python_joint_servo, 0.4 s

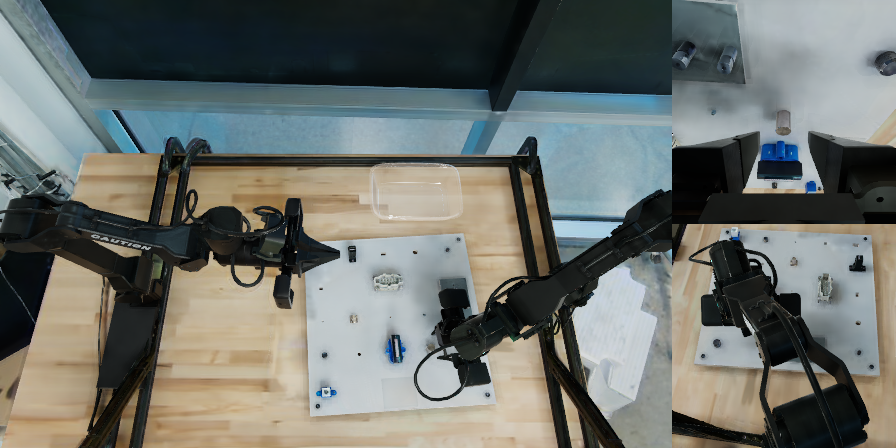R joints 29 78 37 -22 10 18, 273 119 70, 48 7 -87, -15 99 -1, 44. Camera 487 312 1042, 0 -43 -90, -100 -1 0
arm.servo_j([0.513, 1.353, 0.642, -0.375, 0.179, 0.316])
arm.gripper.move(0.044)

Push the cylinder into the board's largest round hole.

arm.servo_j([0.574, 1.146, 0.728, -0.680, 0.207, 0.371])
arm.gripper.move(0.060)
